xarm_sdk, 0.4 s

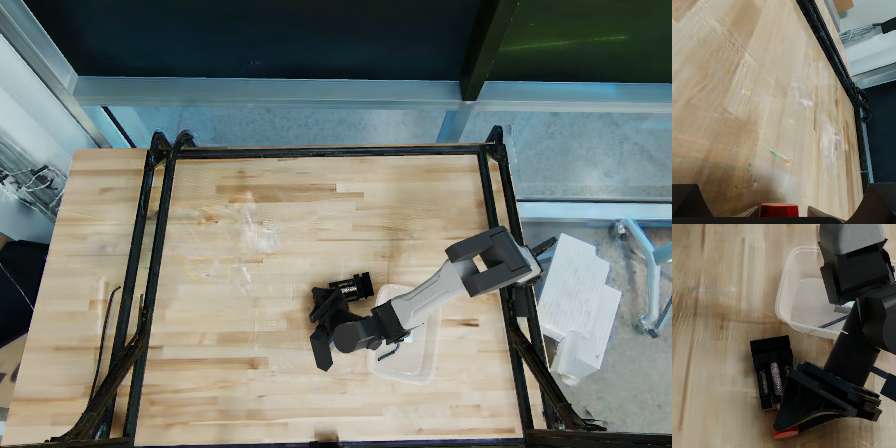R 481 50 28, 80 -42 -44, 15 -56 81, 42. Camera 446 319 1074, -1 -40 -92, -100 1 0
arm.set_servo_cartesian([480.9, 50.3, 28.3, 118.2, -22.8, 50.5])
arm.set_gripper_position(484)

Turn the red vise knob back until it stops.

arm.set_servo_cartesian([475.5, 61.4, 36.5, 134.9, -31.5, 42.9])
arm.set_gripper_position(587)
